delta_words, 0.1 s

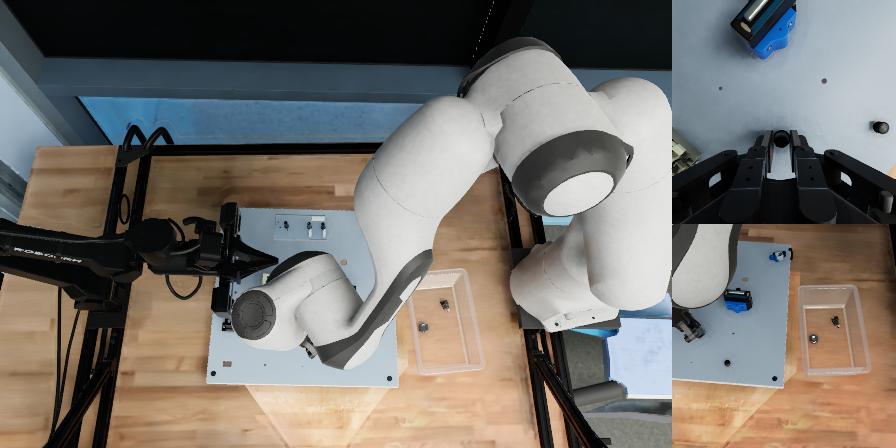R -55 1022 205, 16 98 13, 64 0 -77, 15. Camera 1080, 1 92 39, 100 -1 0

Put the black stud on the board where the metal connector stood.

R left 2 down 4 away 1 tipaway 0 close 15
